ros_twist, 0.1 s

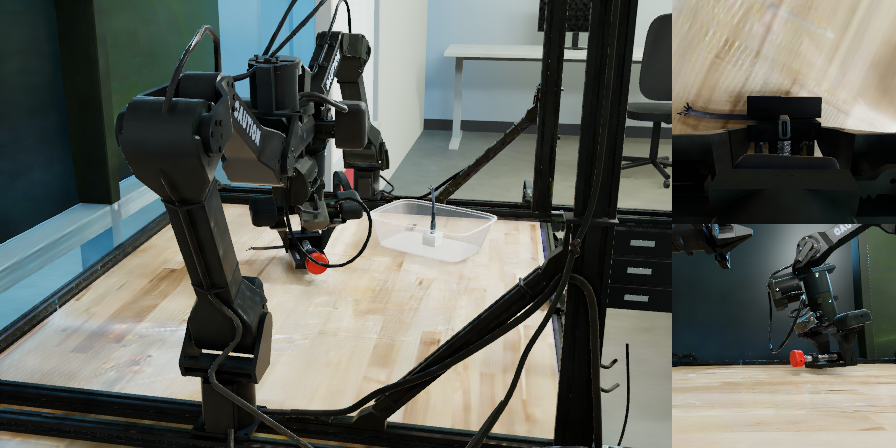R 351 -53 31, -24 -10 -97, -41 91 1, 59. Camera 1664 246 489, -94 -17 -30, -18 98 0

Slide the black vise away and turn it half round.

twist: {linear: {x: 0.060, y: 0.004, z: 0.002}, angular: {x: 0.02, y: 0.00, z: 0.93}}
gripper: {position: 0.044}
